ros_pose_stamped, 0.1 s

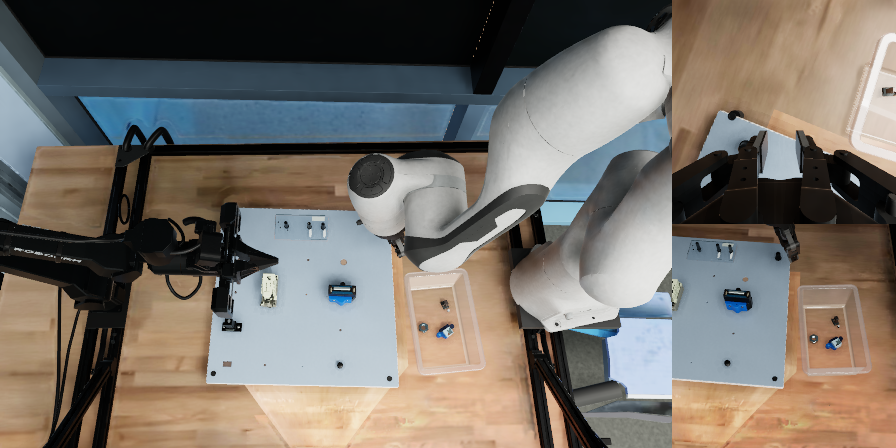R 319 -90 104, -22 -10 -97, -38 92 -1, 26. Camera 449 299 1080, -1 -39 -92, -100 0 1
pose: {position: {x: 0.3185, y: -0.0901, z: 0.1037}, orientation: {x: 0.193, y: -0.974, z: 0.027, w: 0.118}}
gripper: {position: 0.0263}

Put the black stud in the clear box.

pose: {position: {x: 0.3333, y: -0.1068, z: 0.1005}, orientation: {x: 0.184, y: -0.976, z: 0.026, w: 0.113}}
gripper: {position: 0.0261}
